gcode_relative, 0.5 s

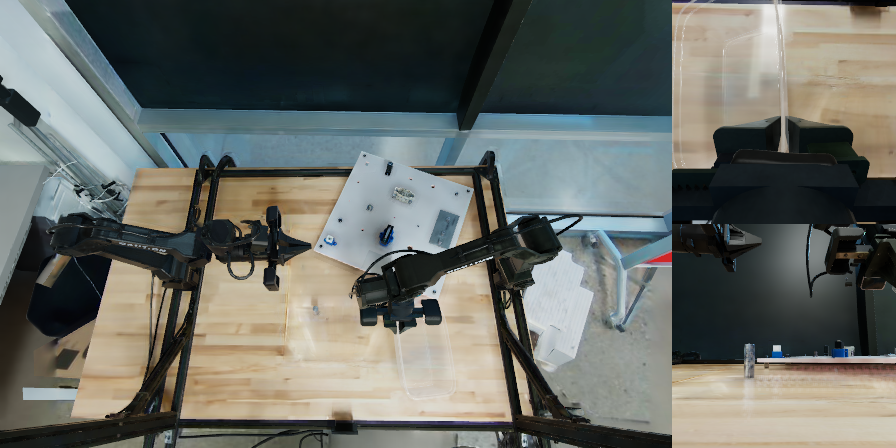R 330 149 112, -1 43 -90, 100 1 0, 4. Camera 461 279 1046, 2 -41 -91, -100 1 -2

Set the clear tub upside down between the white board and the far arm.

G91 G1 X21.3 Y-2.2 Z30.8 A-2.7 B-10.2 C2.7 S0.0
